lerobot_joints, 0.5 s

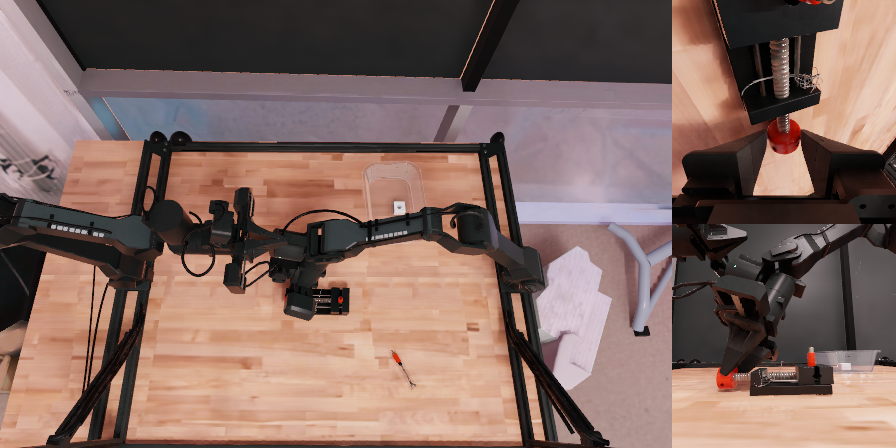R joints -2 133 102 -36 -21 11, 532 47 26, 38 34 -86, 6 92 39, 32. Camera 478 299 1037, -4 -40 -92, -100 1 4
{"j1.pos": -1.5, "j2.pos": 132.6, "j3.pos": 101.9, "j4.pos": -35.8, "j5.pos": -20.8, "j6.pos": 10.7, "grip.pos": 40}

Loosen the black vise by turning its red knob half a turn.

{"j1.pos": -4.9, "j2.pos": 133.9, "j3.pos": 99.9, "j4.pos": -32.0, "j5.pos": -32.3, "j6.pos": 12.5, "grip.pos": 15}
